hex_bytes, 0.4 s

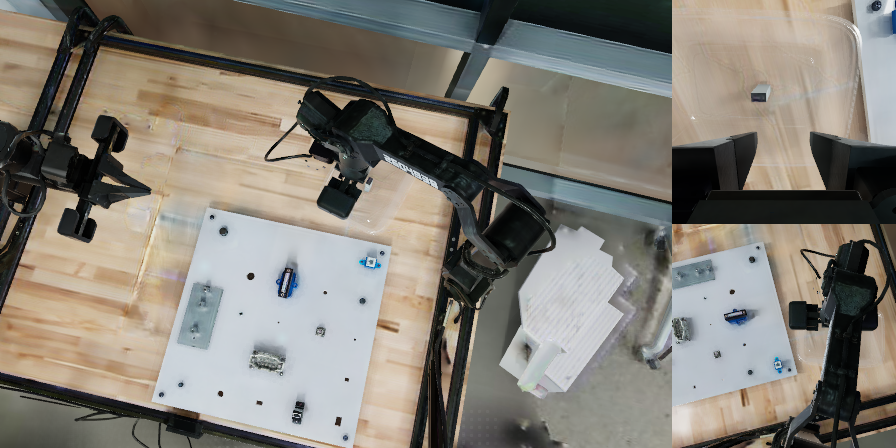R 31 884 286, 0 100 1, -46 1 -89, 43. Camera 991, 0 98 22, 100 0 0

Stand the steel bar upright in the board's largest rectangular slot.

7B67B88357FA7EC82170D
